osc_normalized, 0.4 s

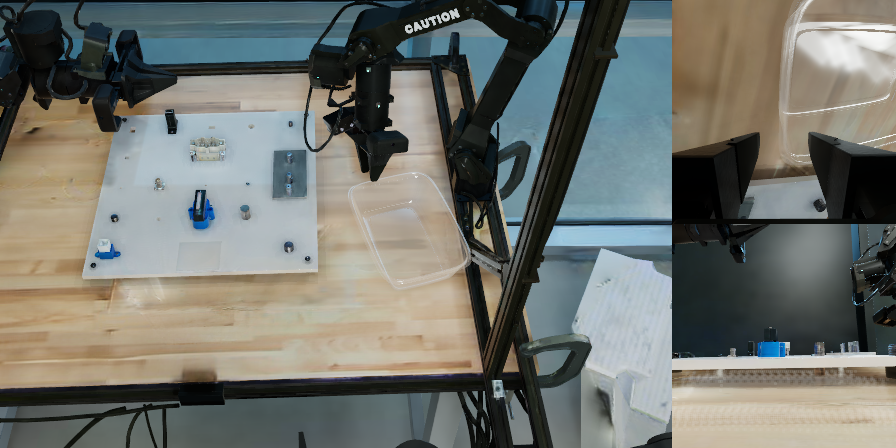R 186 7 79, 3 41 -91, -30 87 38, 37. Camera 274 914 1015, -2 -64 -76, -100 3 0

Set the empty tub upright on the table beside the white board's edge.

[-0.015, 0.034, -0.089, 0.002, 0.007, -0.015, 0.04]
